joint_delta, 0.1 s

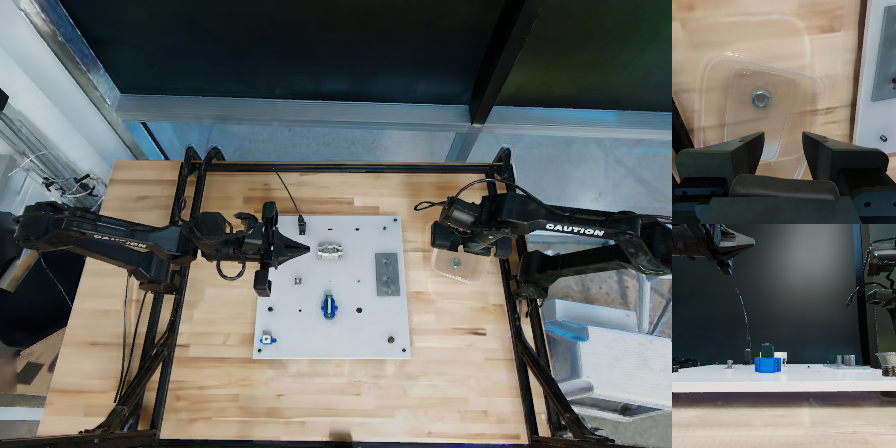R joints -21 63 43 -60 5 76, 175 -79 112, 12 -12 -99, 98 -11 13, 36. Camera 476 293 1050, 0 -42 -91, -100 0 0

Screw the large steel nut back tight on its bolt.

R474500494475483529501
